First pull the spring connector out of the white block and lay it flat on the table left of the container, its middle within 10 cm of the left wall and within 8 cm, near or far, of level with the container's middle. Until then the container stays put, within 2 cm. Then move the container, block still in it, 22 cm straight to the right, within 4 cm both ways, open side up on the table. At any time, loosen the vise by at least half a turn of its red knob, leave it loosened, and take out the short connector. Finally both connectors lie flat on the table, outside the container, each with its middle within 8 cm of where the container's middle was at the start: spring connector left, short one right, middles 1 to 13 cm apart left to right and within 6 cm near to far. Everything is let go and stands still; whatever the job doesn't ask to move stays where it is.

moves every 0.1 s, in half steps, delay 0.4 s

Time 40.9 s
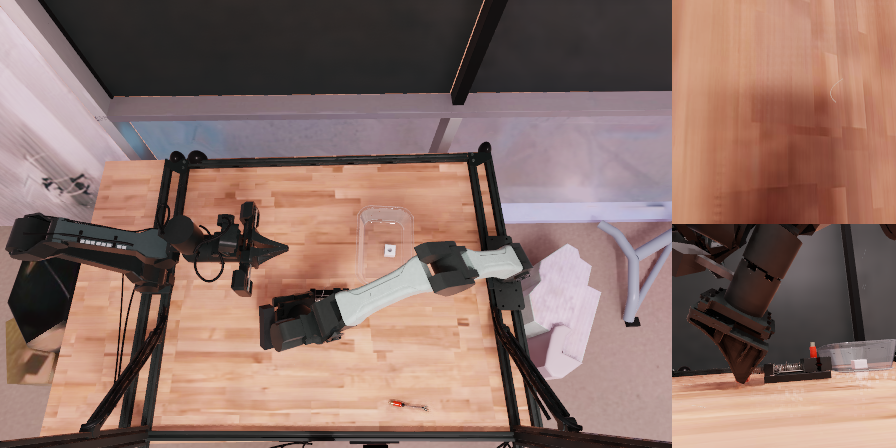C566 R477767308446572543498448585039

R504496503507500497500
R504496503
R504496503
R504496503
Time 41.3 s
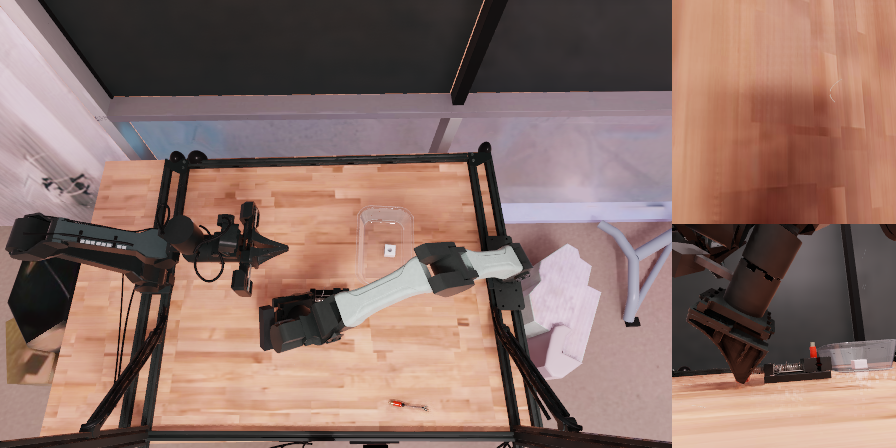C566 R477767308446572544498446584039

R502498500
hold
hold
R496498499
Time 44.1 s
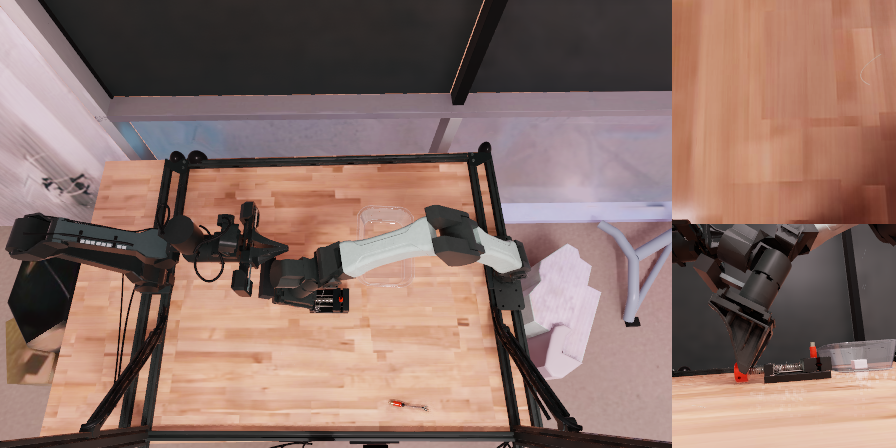C566 R478767309449586490498511599029

R500494490447498500490
R499498496459500502490
R496500499471500502490
R496500501482500501514
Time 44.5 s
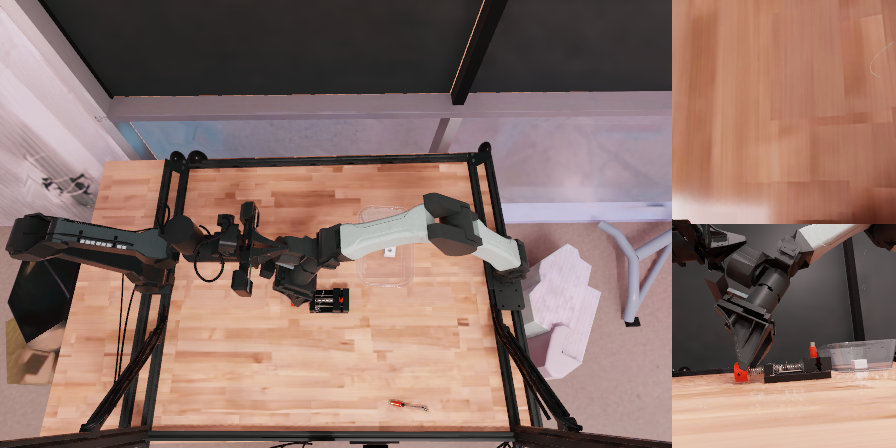C566 R478767309450580467498537593029

R496502499488500500513
R496500499492500501511
R498502500494502501500
R500504502494502499500
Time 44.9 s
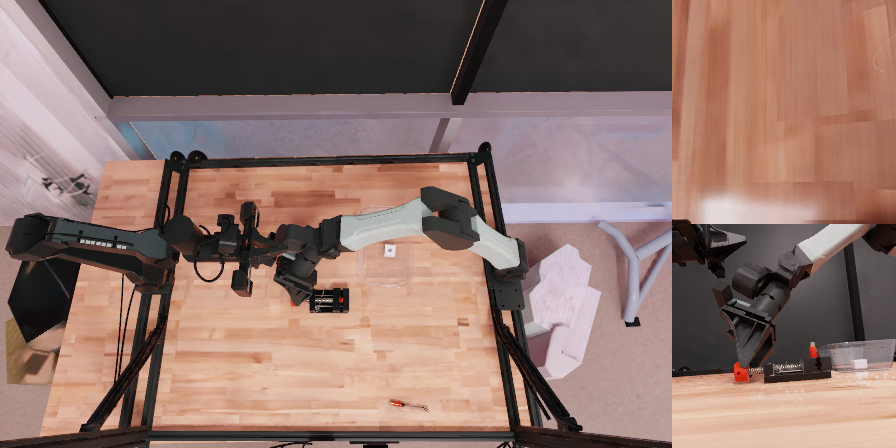C566 R478766309449573455499552586030

R500504502494502499500
R502506502
R500510512510504498500
R499514518527506498500
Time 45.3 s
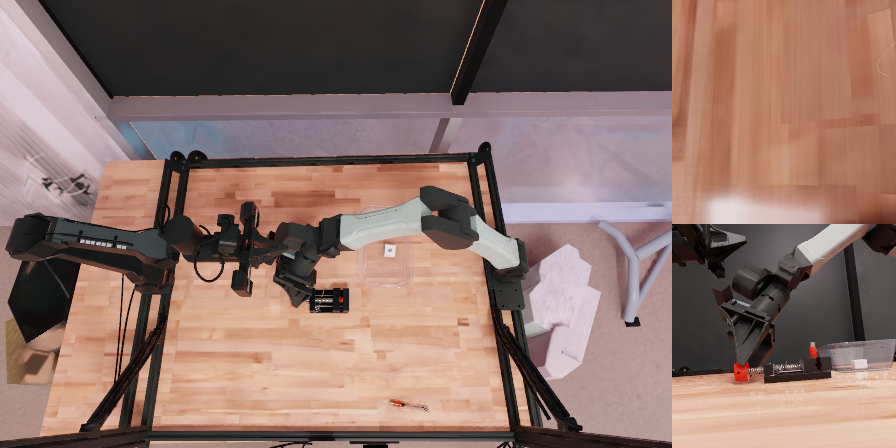C566 R477766309449572453497554584040

R501510520543508498500
R503506519555506498500
R504498517563504498500
R505492517569504498500
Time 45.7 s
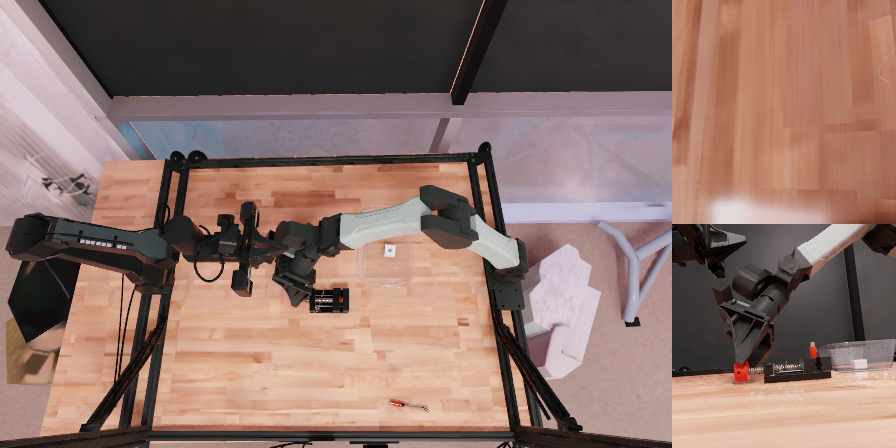C566 R476766309448571453497554584040

R507488519569504498500
R507484521569504500500
R507480521567504500500
R509474524567504500500
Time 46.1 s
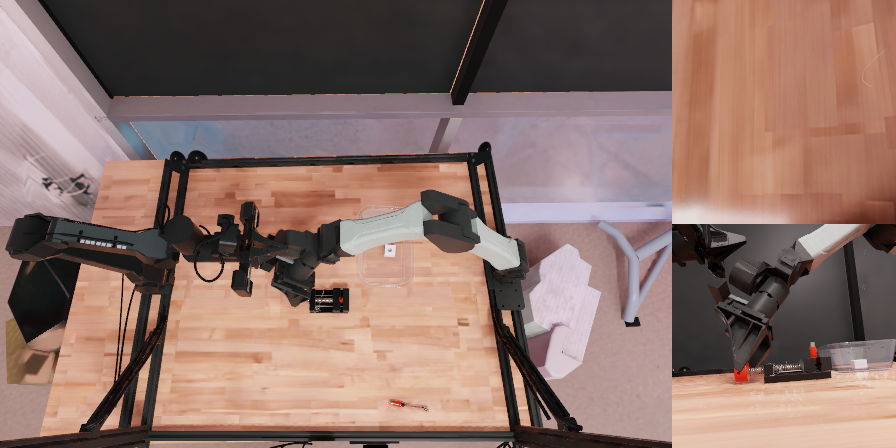C566 R476768310447578467499538592041

R507470521567504500500
R503470521565504500500
R502474516565504500500
R505482519565504498500
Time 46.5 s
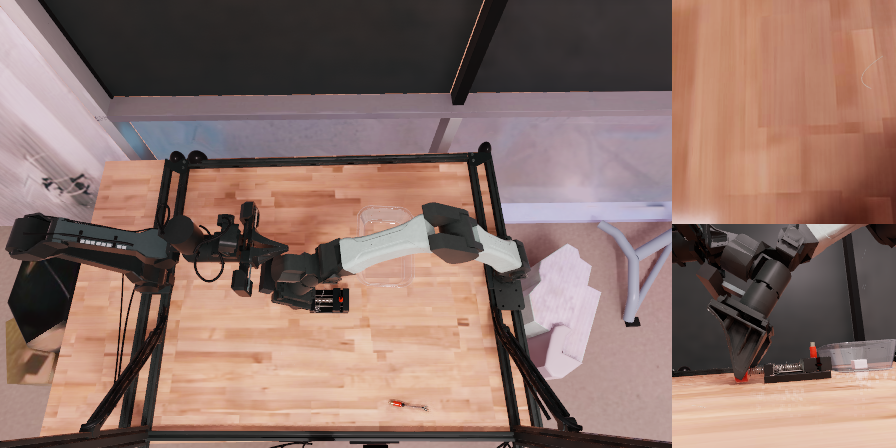C566 R477769309447584490499511599041

R511488520565502496500
R511486518565502496500
R510484516561502497500
R506480511557502499500
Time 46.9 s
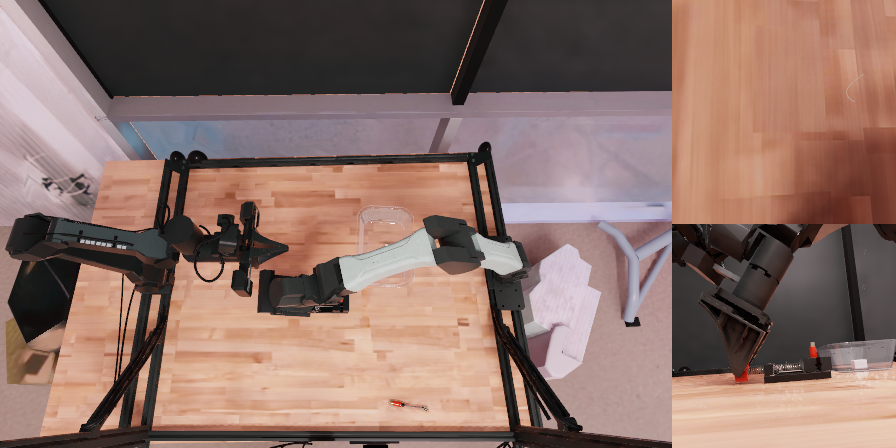C566 R476767309445583513500484599041

R507488507545500497500
R507492505533500495500
R507494505521498495500
R508496501513498494500
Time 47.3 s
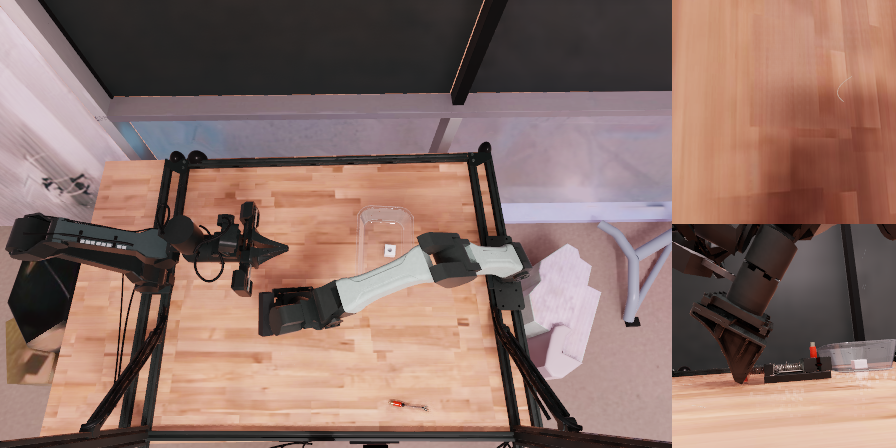C566 R476768309446577534499459591041

R508496501511498496500
R508498501511498496500
R508496501511498496500
R508496503511498496500
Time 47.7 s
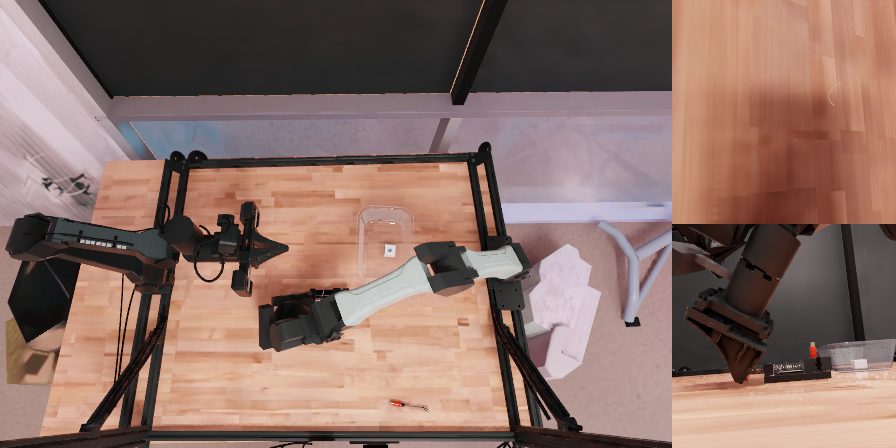C566 R476767308445572543499448585041

R507498505509498495500
R505498505507500495500
R505498505505500495500
R506498503
R506498501
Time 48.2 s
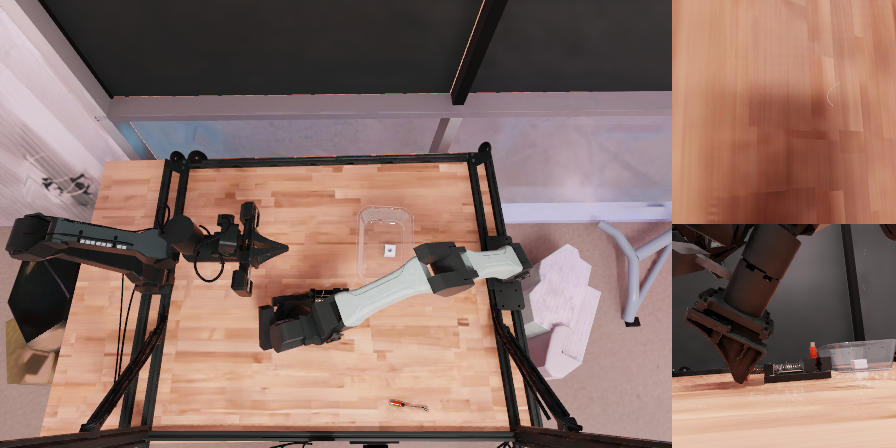C566 R476767309445571544499446584041

R504498499
hold
hold
hold
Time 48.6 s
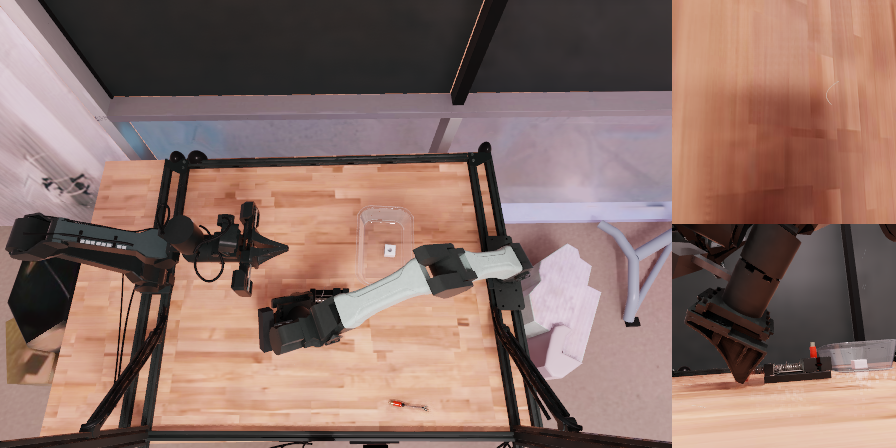C566 R477767309446570546498444583041

hold
hold
R496498497
R496498497
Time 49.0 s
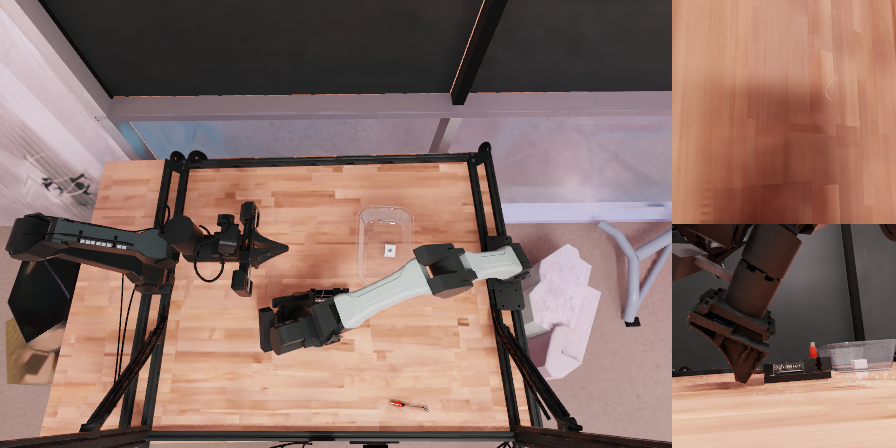C566 R477767309447571547497443582041

R496498497498500502476
R496498497497500504476
R495498495497500504487
R496498497497500504488
R496498497497500504489
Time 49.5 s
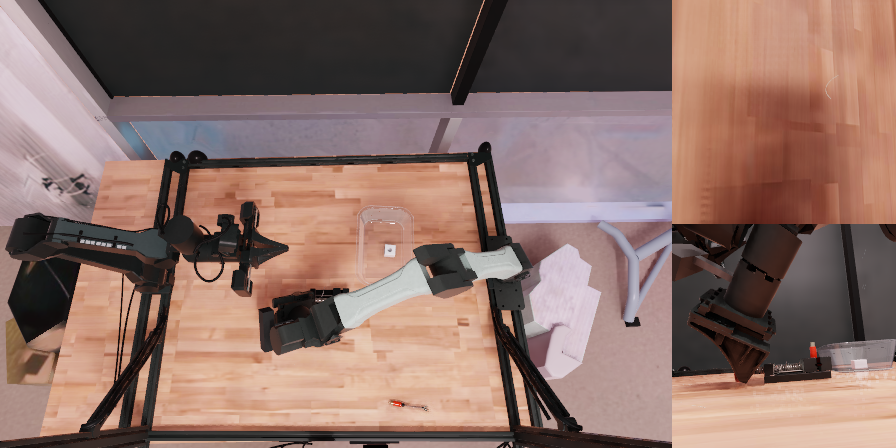C566 R478767309447571547497443582036

R496498497497500504489
R496502489484498502490
R495506483472496500490
R495506479456496499490
R497504477439496499490
R497504477431494500490
R497502477429494499490
R497502477431494500490
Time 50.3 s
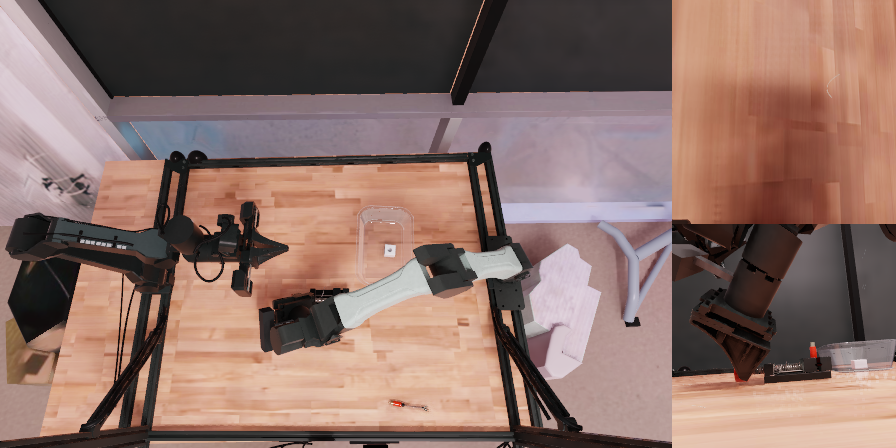C566 R478767309448572546497445583029

R497500477433494500490
R499500478433494500490
R499498478435494500490
R499496478435496500490
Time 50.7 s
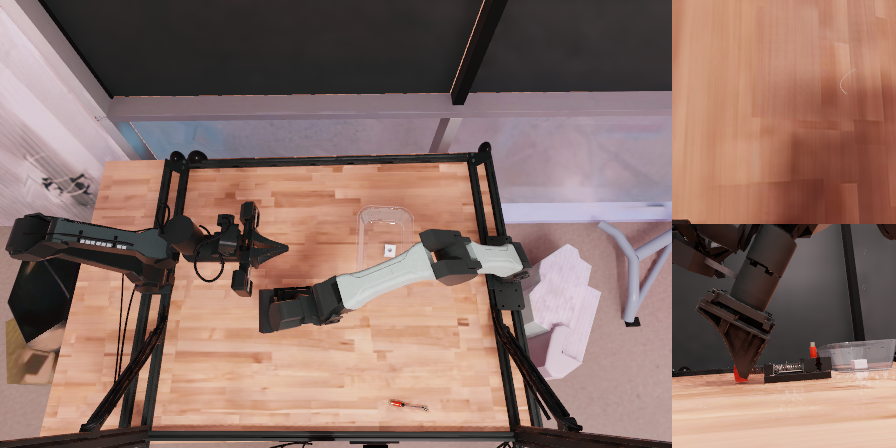C566 R478767309448582526497469595029

R499496478437496500490
R501494480437496500490
R501494480439496503490
R501494482439496503490
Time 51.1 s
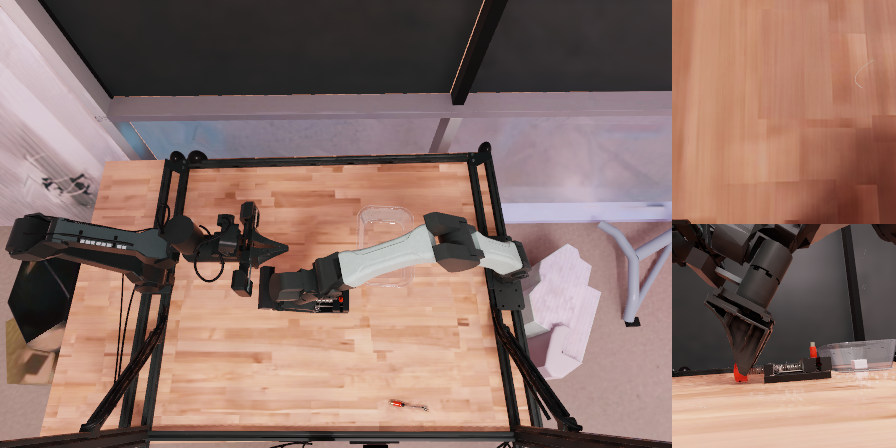C566 R478767309449586501497497600029

R501492482441496503490
R500494486445498502490
R500494490449498502490
R499498496461500502490
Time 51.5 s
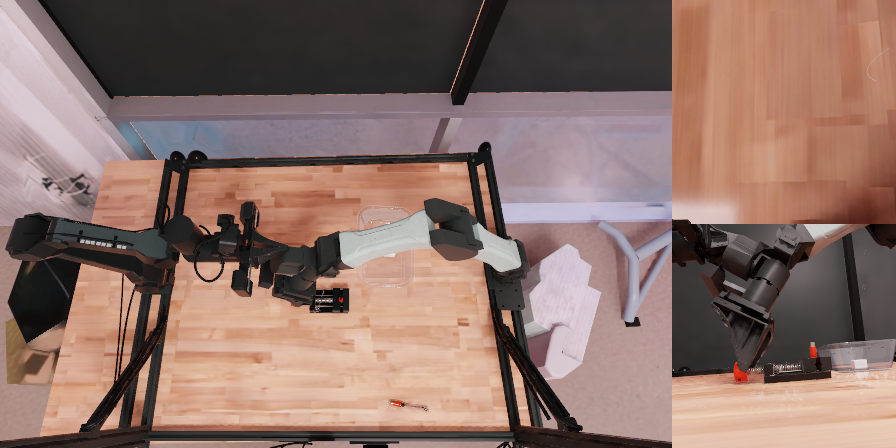C566 R478767309450584477498525597029

R496500501473500502490
R496502501484500502514
R496502501490502502513
R496502499491502503510
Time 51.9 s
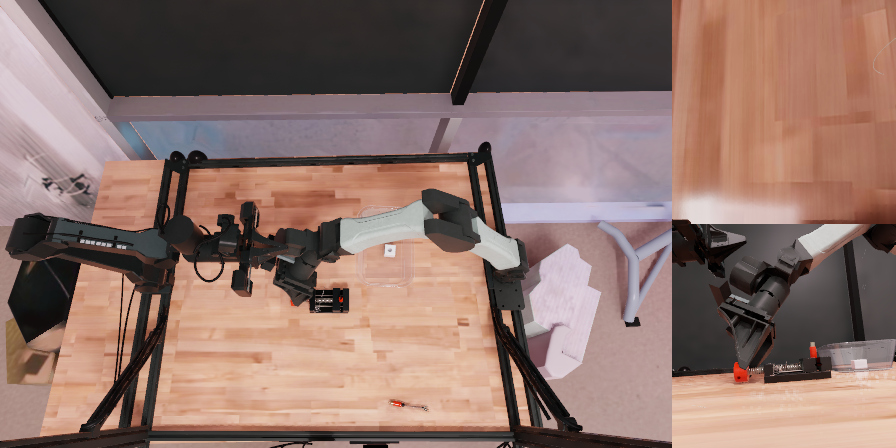C566 R478766309450576459498547588029

R498504502494502501500
R502506502
R502506502
R501508504
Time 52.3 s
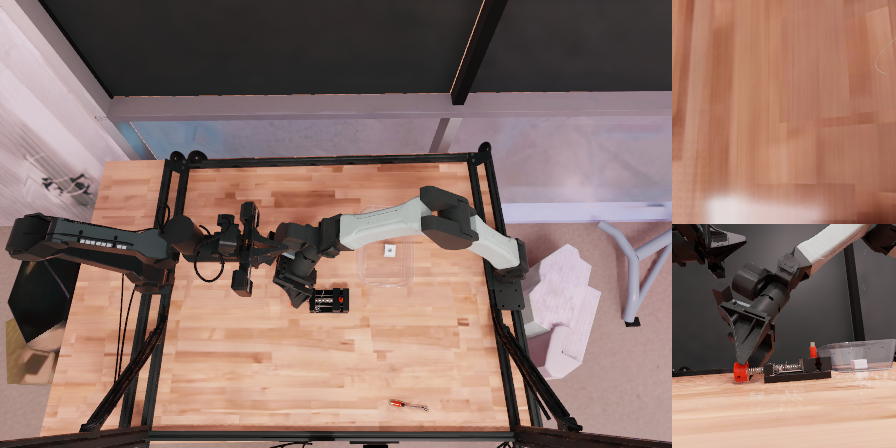C566 R477766309449572453498553585043

R501506504
R508494515506502499500
R512482524512502498500
R530460527517510509500
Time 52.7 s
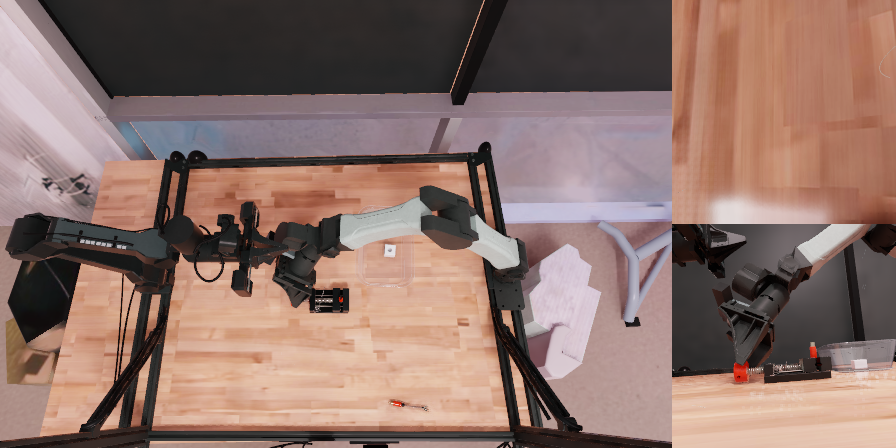C566 R477766308449571452498555584039

R546438527519518519500
R561418526521524532500
R547400523521528546500
R550404514521528546500
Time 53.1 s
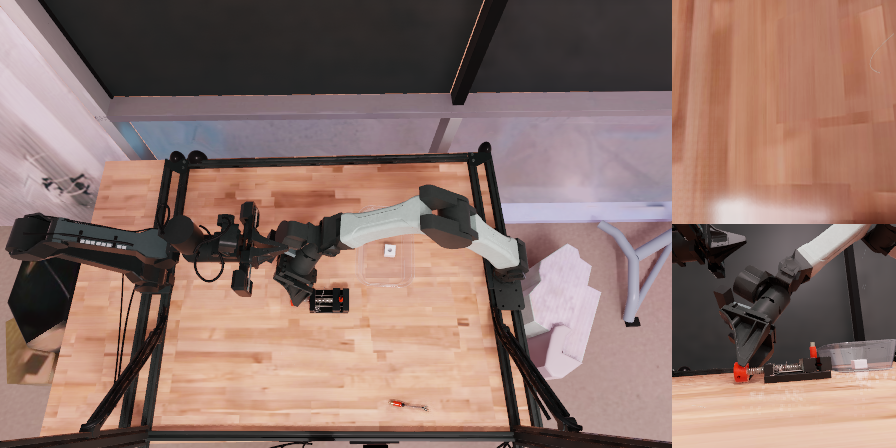C566 R478767309448571452499555583039

R536406514526530553500
R529408508537528552500
R532410503545526547500
R538414504549526540494
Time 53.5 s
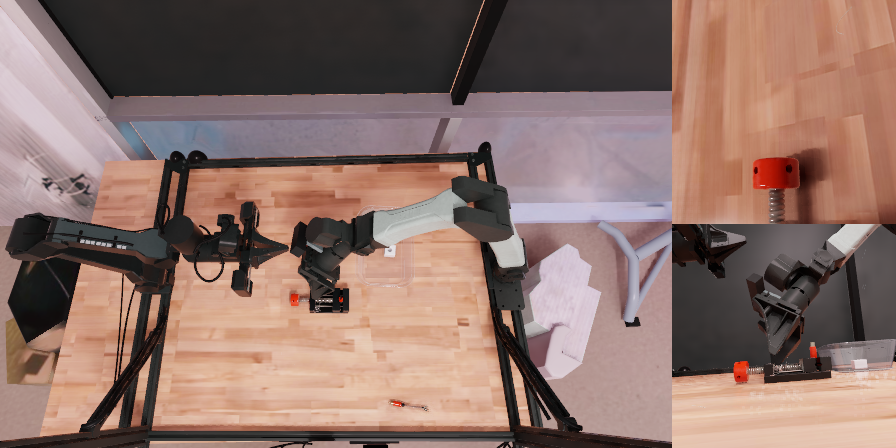C566 R491762313438570464503548588040

R545424507551528536494
R553436510550526530492
R555448512547526525500
R544454517539522522500
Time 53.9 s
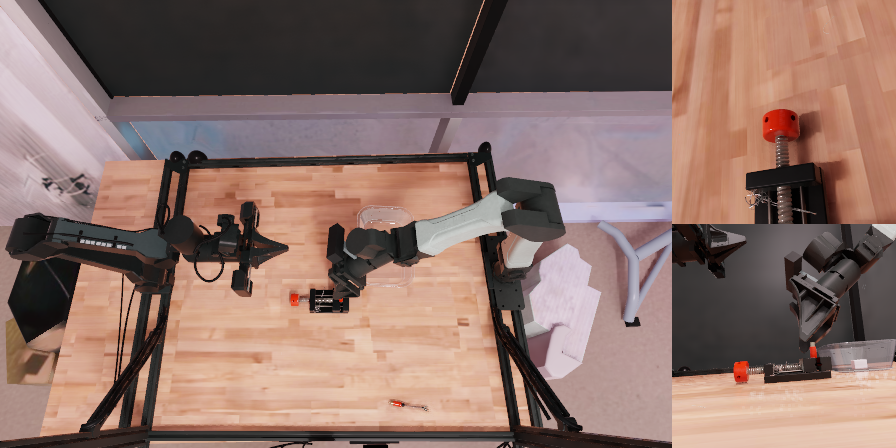C566 R503756312425563480505535594039

R534456515531520519500
R526456514526516518500
R523458510522512515500
R521460505520508513500
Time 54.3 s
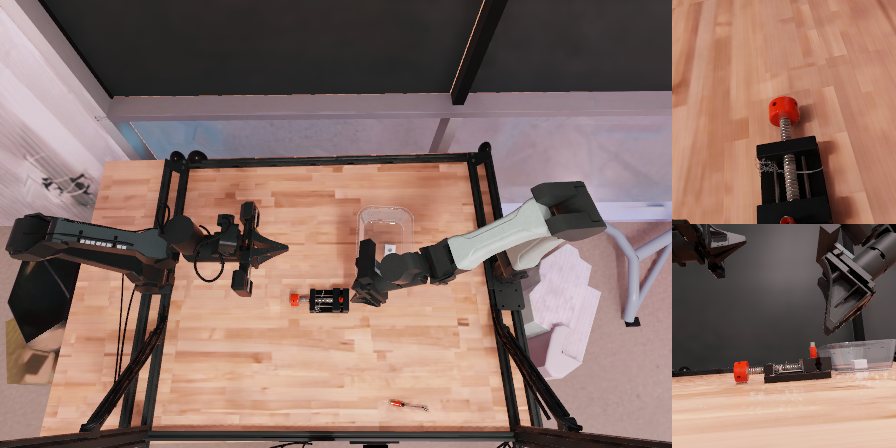C566 R513752309418557498509516598030

R517464505516508513500
R516468502515504510500
R516472500511502508500
R514472498509500507500
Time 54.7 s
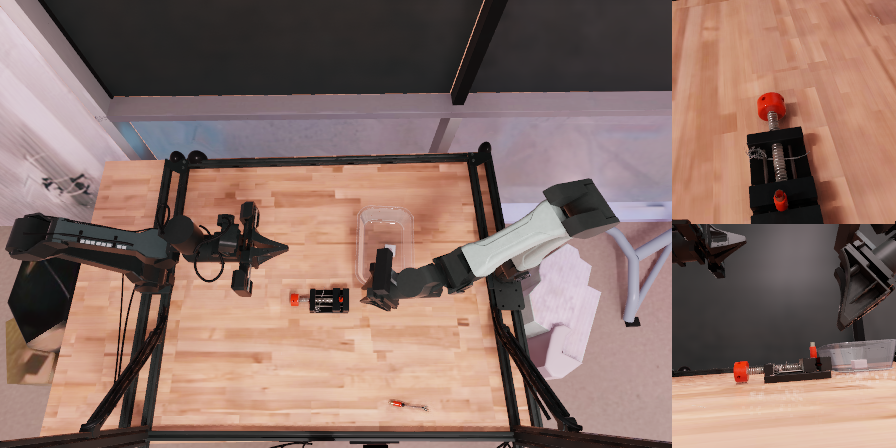C566 R518750308416553508513506599029

R515472496509498507500
R512474498507500507500
R508474501507500507500
R505474505507502507500
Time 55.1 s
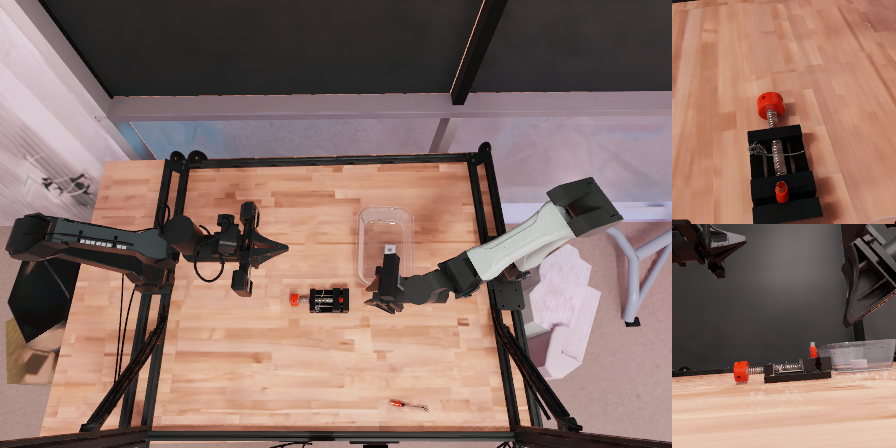C566 R520749307415551511514503599029

R505472505507502507500
R503472505507500507500
R503472505505500507500
R503478505505500505500
